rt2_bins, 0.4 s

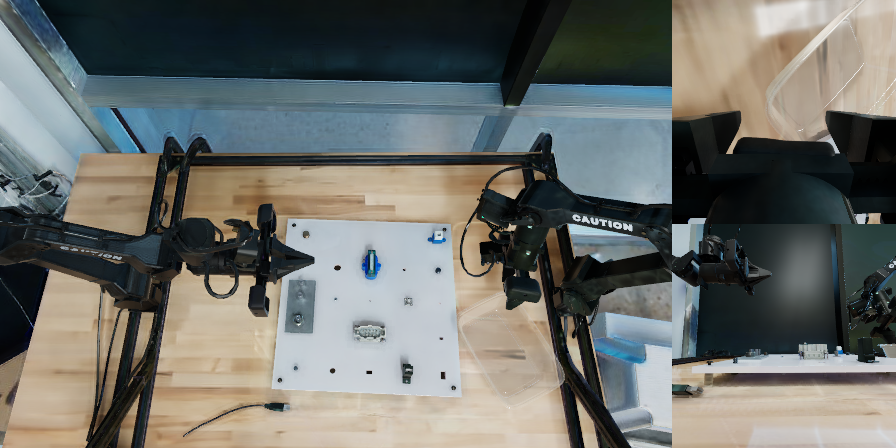R 141 -10 81, 8 48 -87, 18 85 49, 78. Camera 482 281 1044, 1 -42 -91, -100 0 -2

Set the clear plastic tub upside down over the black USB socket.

0 131 134 115 127 128 126 39
